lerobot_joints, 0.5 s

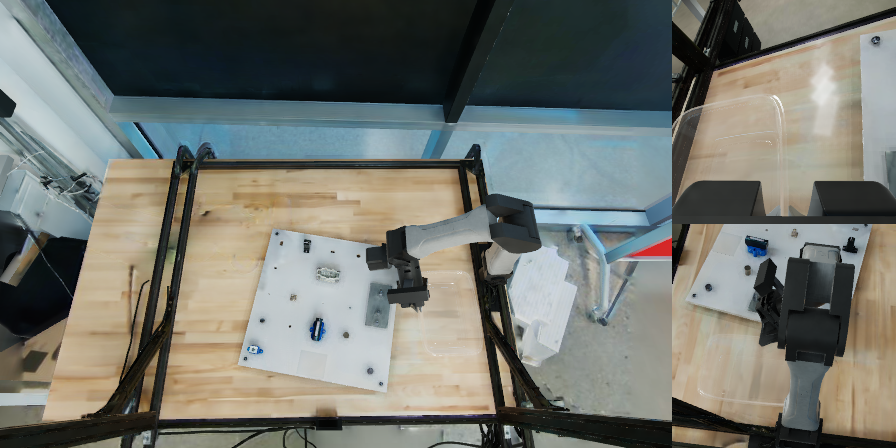R joints -1 102 60 -71 -49 -92, 218 96 47, -24 76 -61, 93 1 -36, 5. Camera 460 293 1065, -2 -40 -92, -100 1 2
{"j1.pos": -1.1, "j2.pos": 102.2, "j3.pos": 60.4, "j4.pos": -70.9, "j5.pos": -49.2, "j6.pos": -92.2, "grip.pos": 7}

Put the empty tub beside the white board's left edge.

{"j1.pos": 0.3, "j2.pos": 96.0, "j3.pos": 76.0, "j4.pos": -76.9, "j5.pos": -52.4, "j6.pos": -72.9, "grip.pos": 0}
